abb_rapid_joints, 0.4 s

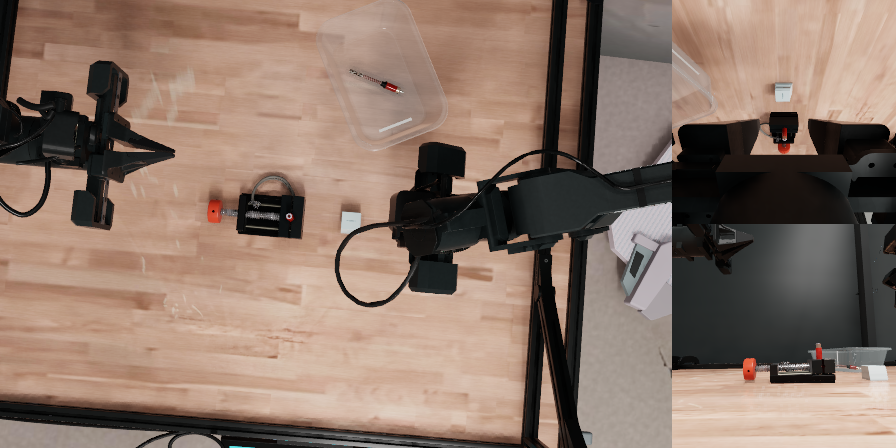R joints 15 60 45 -46 7 13, 251 48 137, 50 0 -86, 0 100 0, 50. Camera 335 129 1054, 1 -7 -100, -100 -9 0
MoveAbsJ [15.1,60.0,45.0,-46.0,6.8,13.4], vmax, fine, tool0;
g_MoveTo 50.0;

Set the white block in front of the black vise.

Stop;
